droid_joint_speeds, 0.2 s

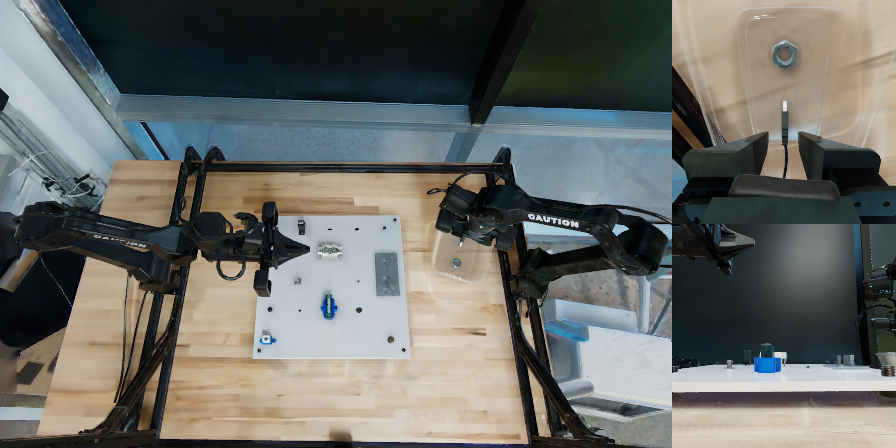R joints -35 70 37 -52 11 74, 132 -133 68, -7 -19 -98, 94 -34 0, 28. Camera 476 293 1050, 0 -42 -91, -100 0 0

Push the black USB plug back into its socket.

[0.02, 0.01, 0.01, -0.01, 0.05, -0.04, 0.65]
